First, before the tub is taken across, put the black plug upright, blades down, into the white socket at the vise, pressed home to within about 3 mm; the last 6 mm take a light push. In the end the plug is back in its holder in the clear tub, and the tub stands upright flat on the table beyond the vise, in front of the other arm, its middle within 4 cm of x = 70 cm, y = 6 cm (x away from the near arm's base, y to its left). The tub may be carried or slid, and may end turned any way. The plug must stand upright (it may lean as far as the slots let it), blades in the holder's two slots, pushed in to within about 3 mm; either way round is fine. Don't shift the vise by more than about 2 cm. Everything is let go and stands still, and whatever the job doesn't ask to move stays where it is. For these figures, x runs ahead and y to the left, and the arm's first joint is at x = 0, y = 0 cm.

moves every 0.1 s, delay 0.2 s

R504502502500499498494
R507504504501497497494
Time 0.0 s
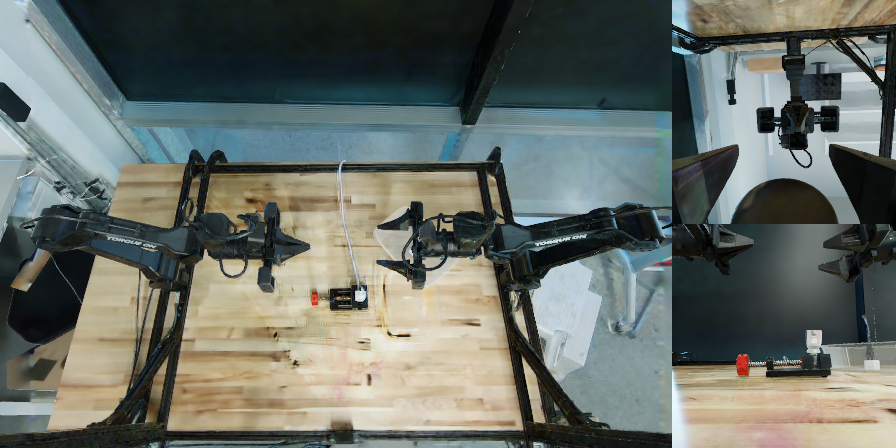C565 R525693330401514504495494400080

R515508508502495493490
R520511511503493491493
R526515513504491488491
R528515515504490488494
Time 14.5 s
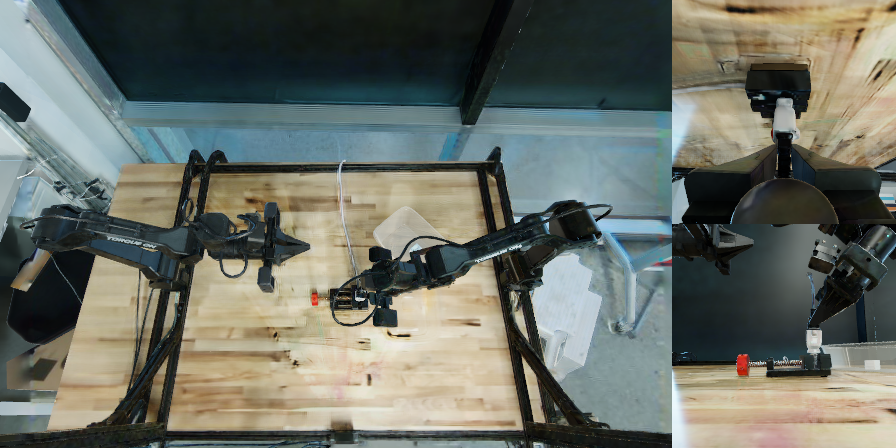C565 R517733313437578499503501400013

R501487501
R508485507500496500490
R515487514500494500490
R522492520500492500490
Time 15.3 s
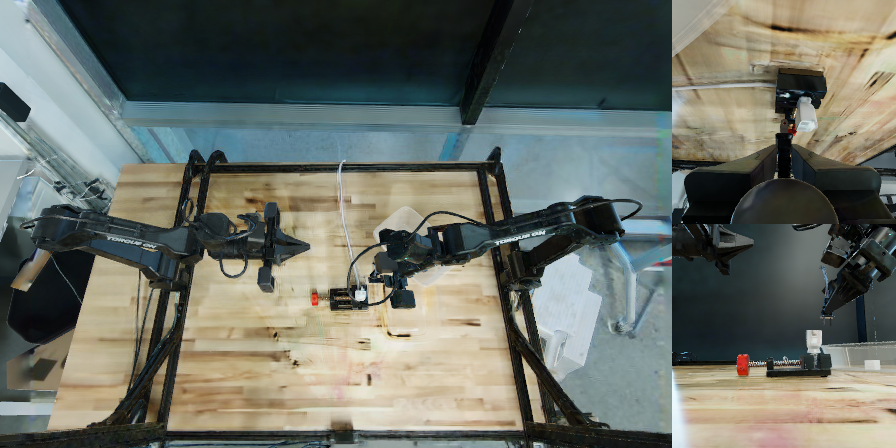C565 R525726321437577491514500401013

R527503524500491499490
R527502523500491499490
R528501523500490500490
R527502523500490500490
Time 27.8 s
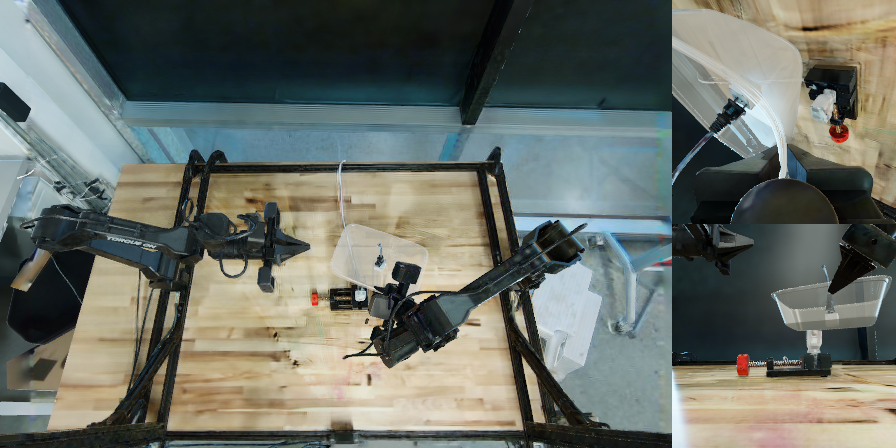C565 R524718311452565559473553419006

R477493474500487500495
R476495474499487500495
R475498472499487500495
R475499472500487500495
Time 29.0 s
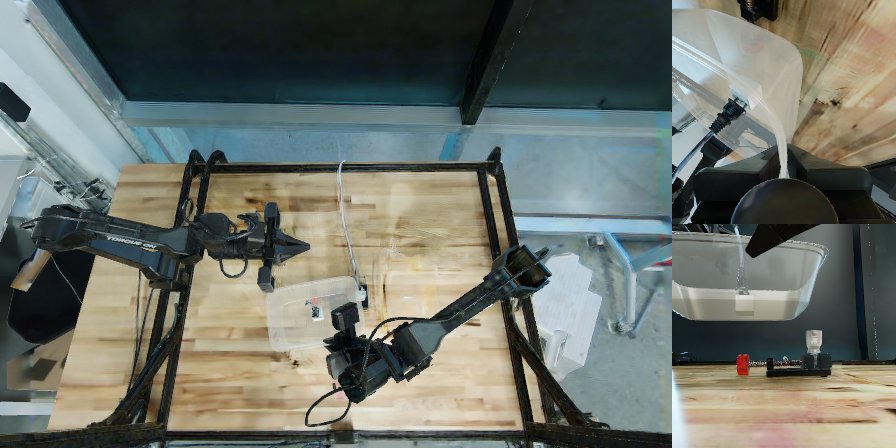C565 R496720281430567525519552417006

R470514490500489500495
R470514497500492500495
R469516503500493500495
R470517506499494501495
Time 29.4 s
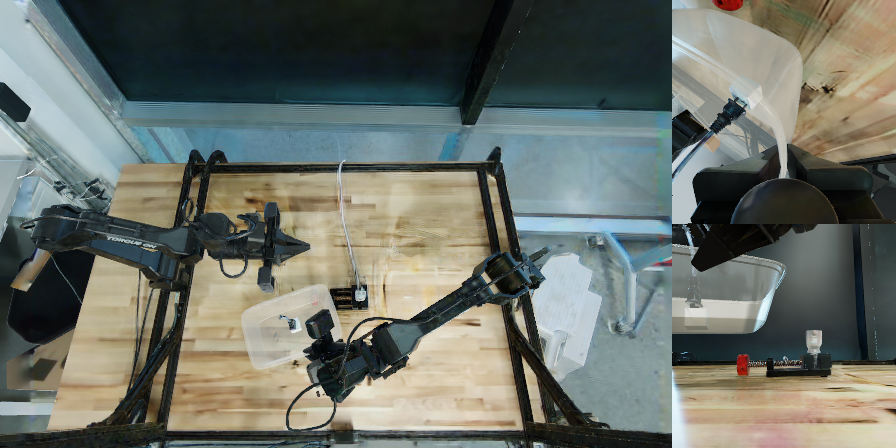C565 R485726276428568514532551420006

R473517512500495500495
R474516517500497500495
R477514518
R480513522
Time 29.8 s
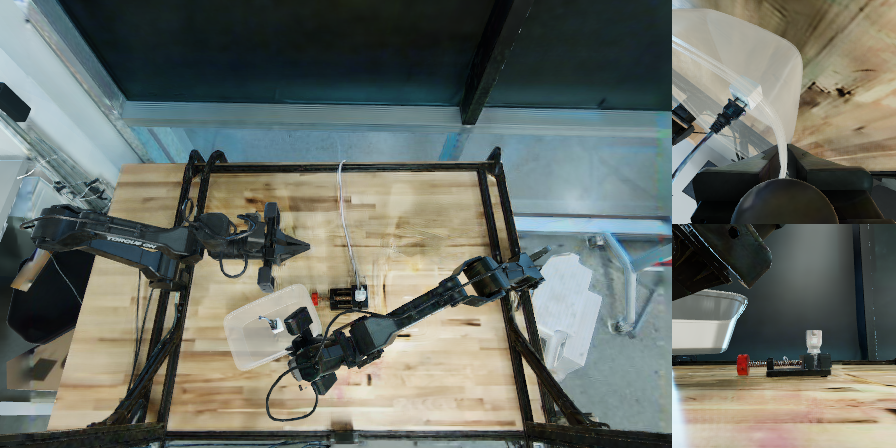C565 R474733279427568508538550422006

R483511523
R486509520
R489508517
R492506513
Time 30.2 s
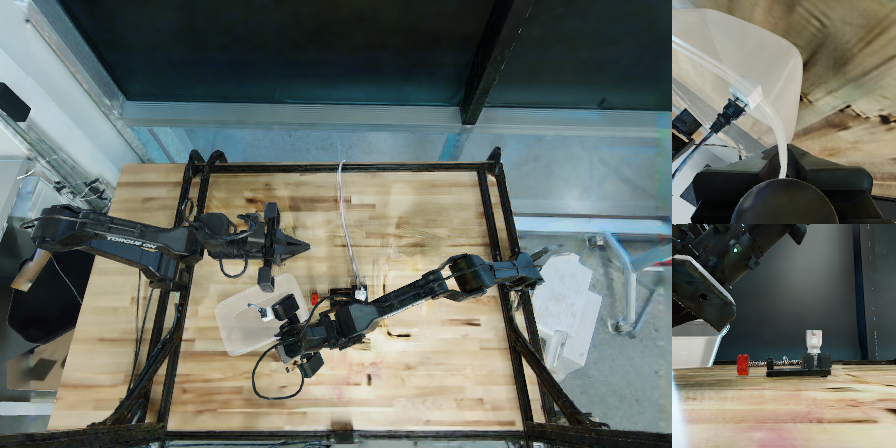C565 R466739288428569507539549422006

R494505511
R495504510
R497503507
R497503505
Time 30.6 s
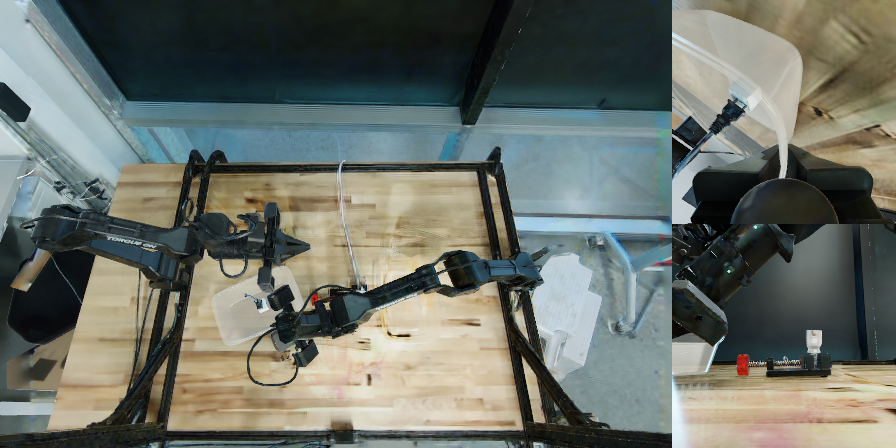C565 R463741293427568507539549422006

R498504503
R498505504
R498505505
R499505503
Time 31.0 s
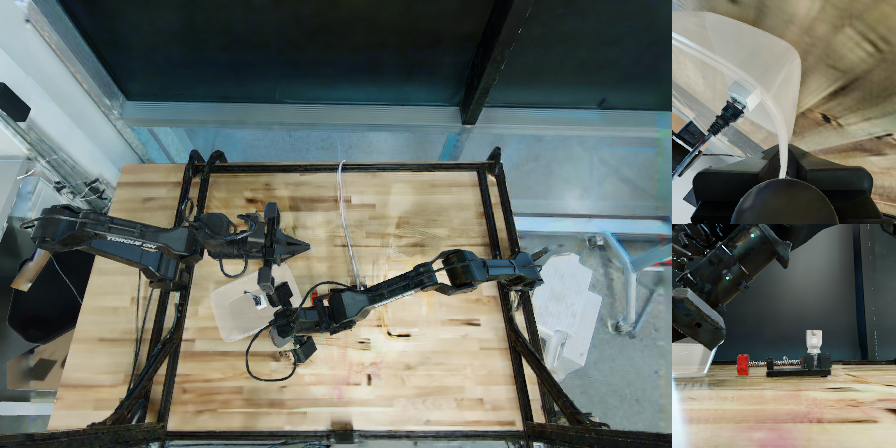C565 R462742295427568507538550422006

R500504501
R500507501
R500506501
R501504500
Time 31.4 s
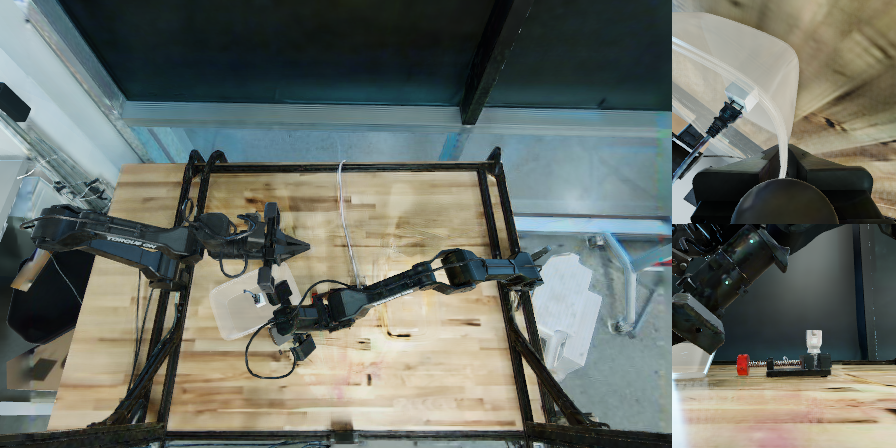C565 R461743296427567507538550422006

R501504500
R501504500
R501504500
R501504500
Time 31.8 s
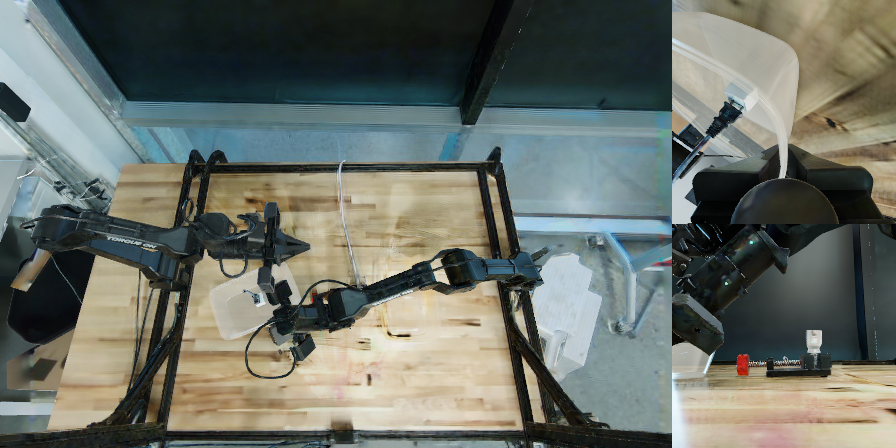C565 R461743296426567507538550422006

R501503500
R501502500
R500502500
R500502500
hold
R500501500500499500525
R500502500500499500525
R501501500500500500519
R499493500
R499494500
R499498500
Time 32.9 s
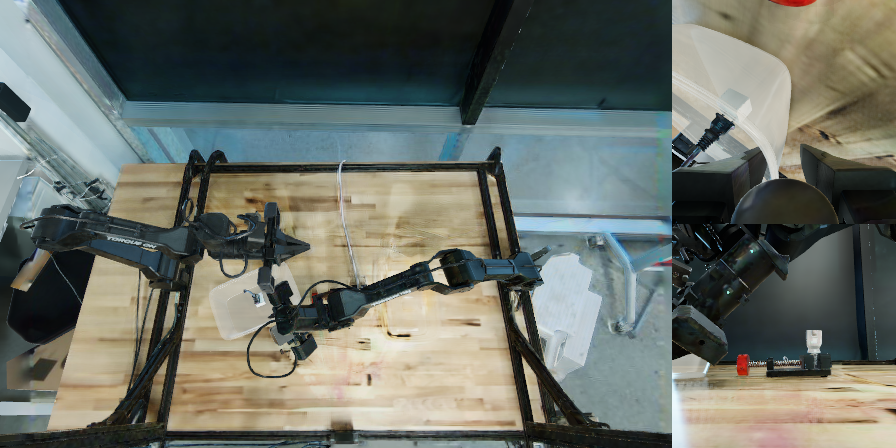C565 R462746297428569507540549422029

hold
R502496499
R505495500
R511491500
R515487499
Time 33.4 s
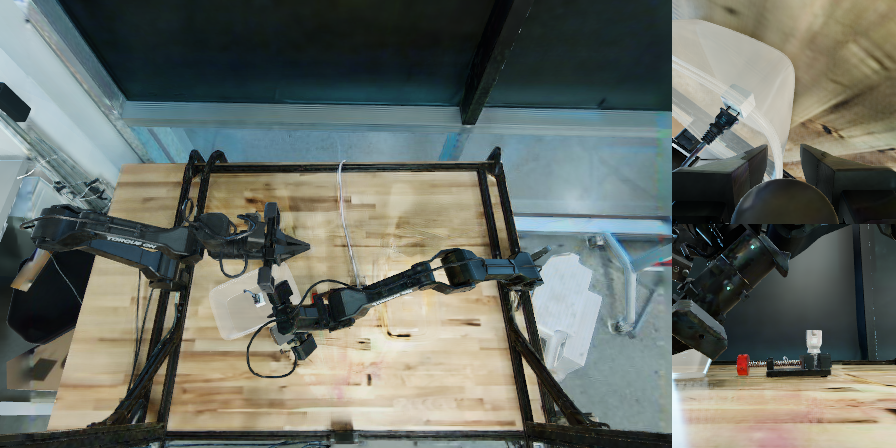C565 R462744297427568507539549422029

R520483498
R522480499
R521483498
R519485499
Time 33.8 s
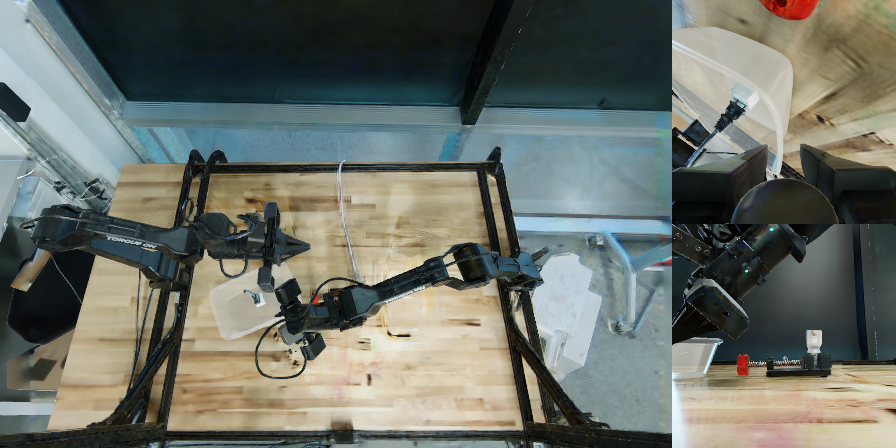C565 R468738296427568507539550422029

R513489500
R508493500
R504497500
R502500500
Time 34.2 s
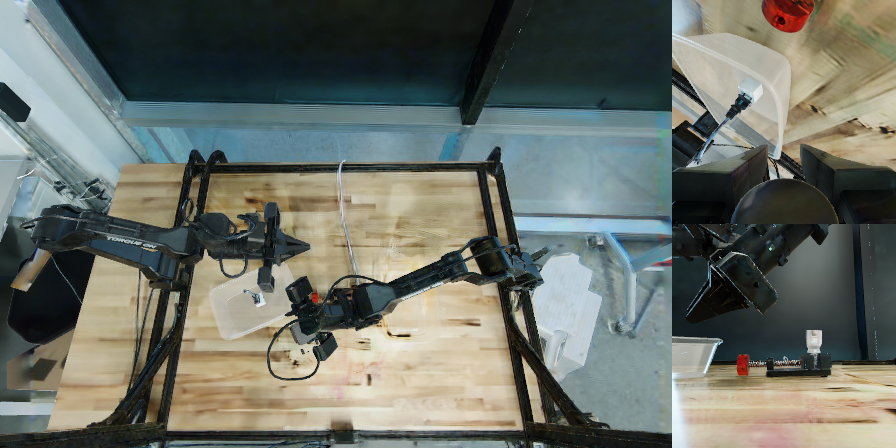C565 R475732296427568507539550423029

hold
hold
hold
hold
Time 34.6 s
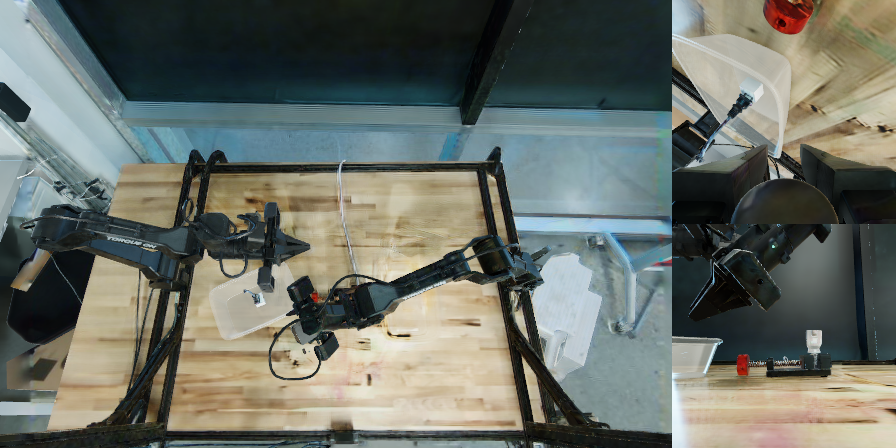C565 R475732296427568507539550422029

hold
hold
hold
hold
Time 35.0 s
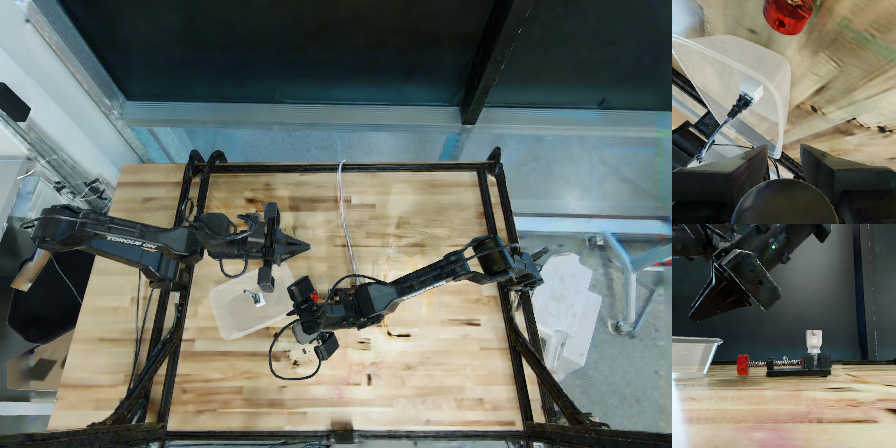C565 R475732296427568507539550422029

hold
hold
hold
hold
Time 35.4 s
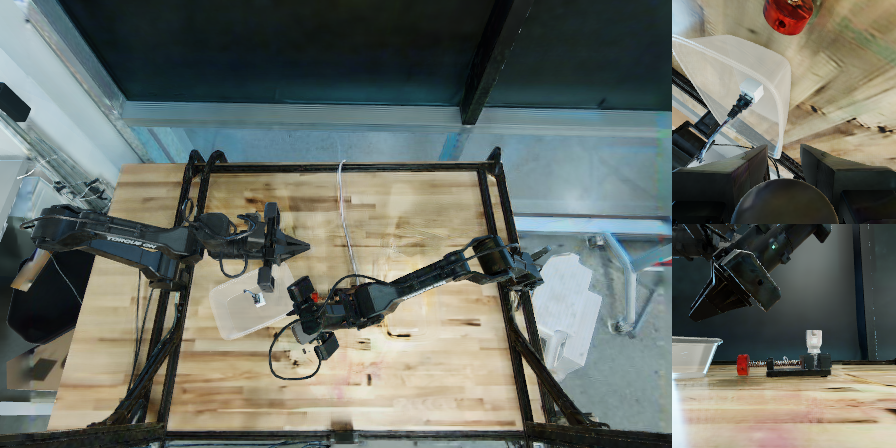C565 R475732296427568507539550422029

done
